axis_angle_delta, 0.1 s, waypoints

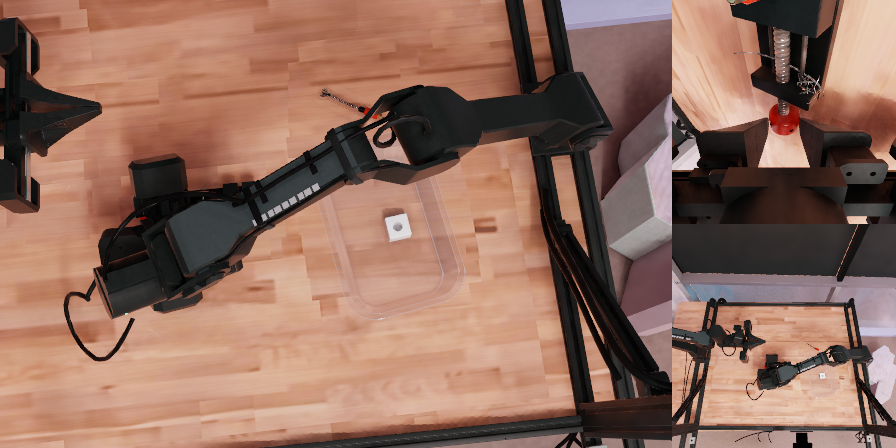R 533 61 30, 39 -51 -77, 2 84 -55, 32. Camera 336 342 1095, -3 -23 -97, -99 11 0

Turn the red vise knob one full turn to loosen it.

position: 0.0 -0.5 0.1; rotation: 1.00 -0.02 0.03 25.9; gripper: 2.1
